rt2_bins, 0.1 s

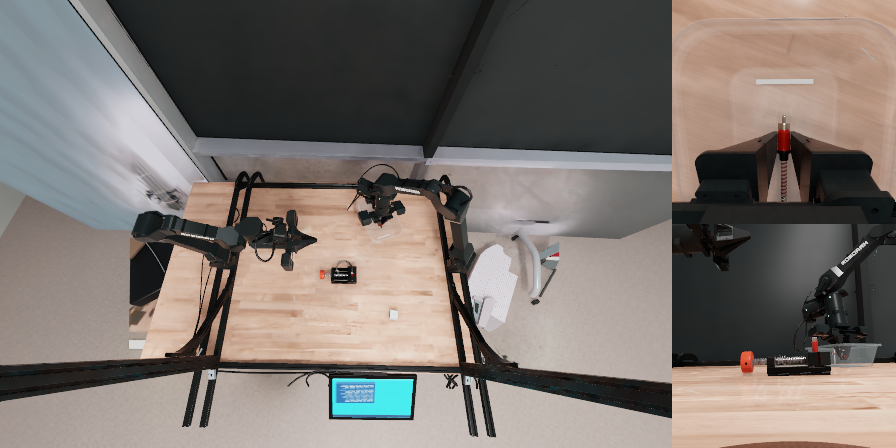R 293 -173 30, -6 19 -98, 94 34 1, 11. Camera 460 315 1058, 2 -42 -91, -100 -3 -1

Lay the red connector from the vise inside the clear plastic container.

0 128 128 126 128 128 128 255
